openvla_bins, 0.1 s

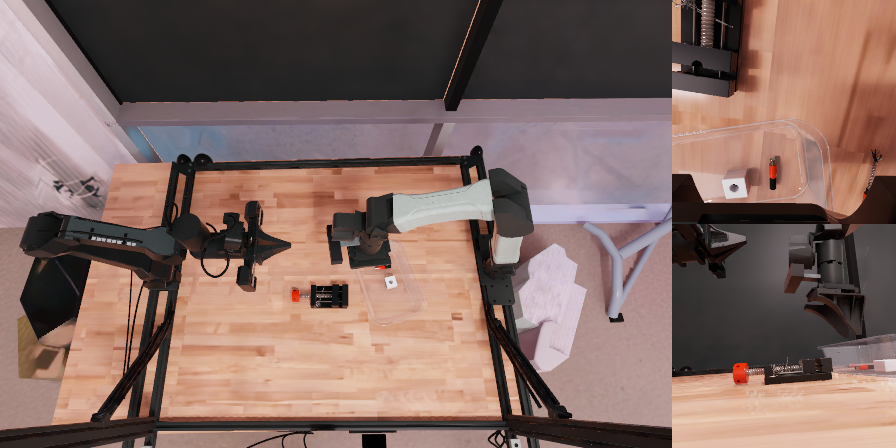R 116 78 1033, -7 41 91, -14 -91 40, 49. Camera 1062, 1 -41 -91

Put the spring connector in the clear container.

135 109 138 127 121 131 159
